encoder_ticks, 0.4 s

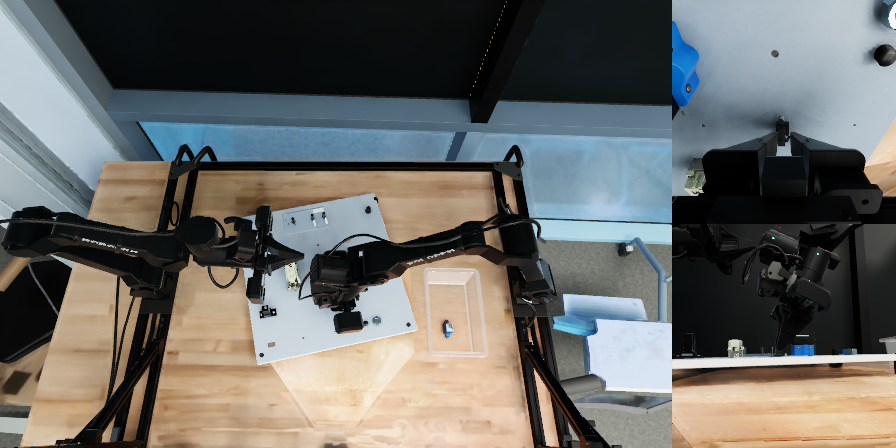R joints 3 119 85 -32 -4 -8, 478 38 52, 40 9 -91, -21 98 0, 11. Camera 449 311 1053, 2 -43 -90, -100 -2 -1
2084,3400,3012,1684,2004,1954,11

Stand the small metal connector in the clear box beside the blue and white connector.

2084,3395,3021,1669,2004,1954,0
